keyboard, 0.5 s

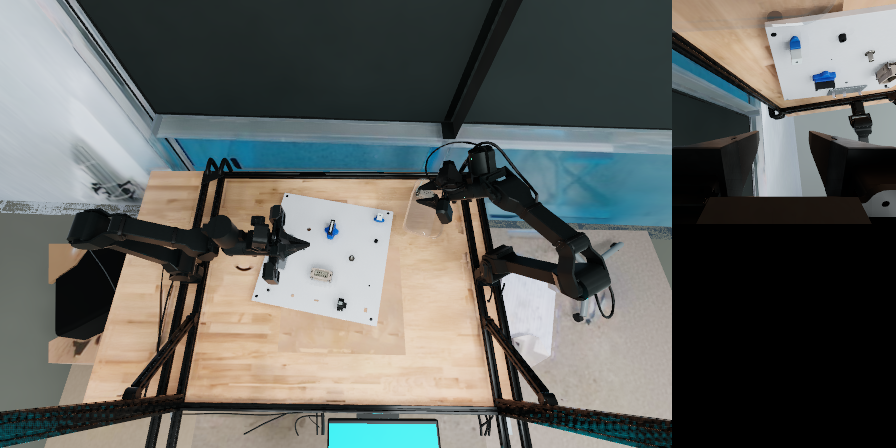R 242 833 482, -83 53 18, -27 -10 -96, 45. Camera 1025, -1 91 42, 100 1 0

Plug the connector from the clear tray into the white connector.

> d41 f34 w46 k1 e3 l8 x1
